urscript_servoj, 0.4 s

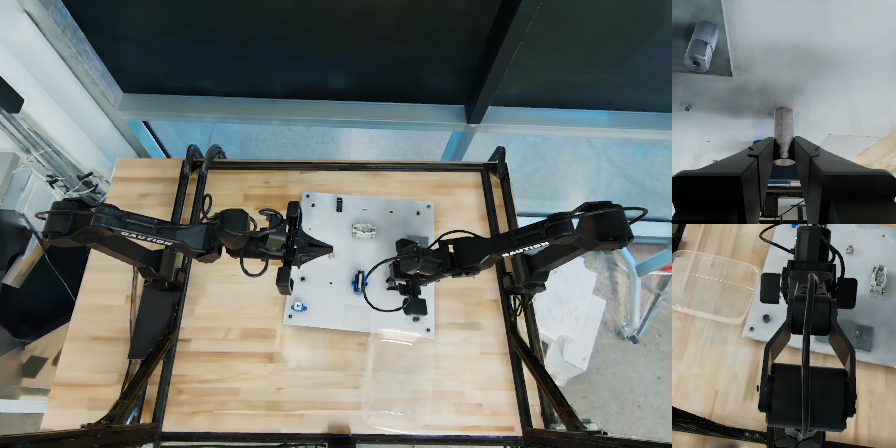R joints 3 82 36 -8 0 0, 337 18 61, 58 3 -81, -6 100 0, 16. Camera 476 298 1039, 0 -42 -91, -100 -1 0
servoj([0.0529, 1.4345, 0.6300, -0.1396, -0.0001, -0.0058])
rq_move(205)

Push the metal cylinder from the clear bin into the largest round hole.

servoj([0.0523, 1.4651, 0.6144, -0.0950, -0.0018, -0.0048])
rq_move(255)
